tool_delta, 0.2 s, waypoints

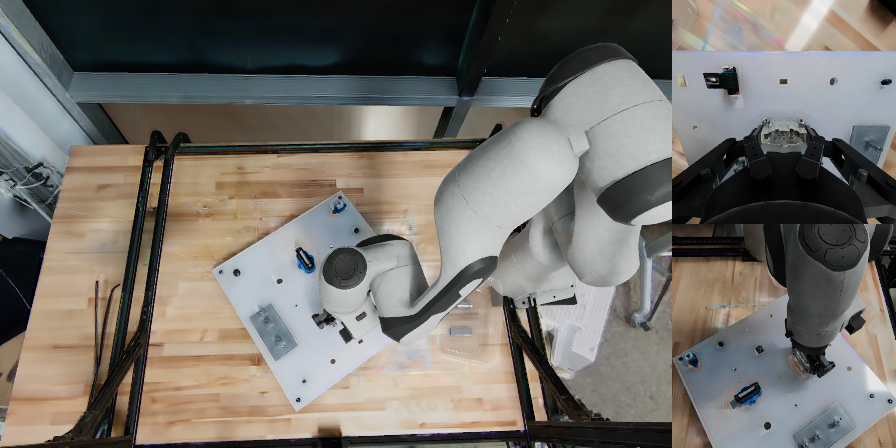R 31 995 216, 1 100 1, -82 1 -57, 61. Camera 1062, 2 92 40, 100 -2 0

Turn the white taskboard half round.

R499503488498499500460
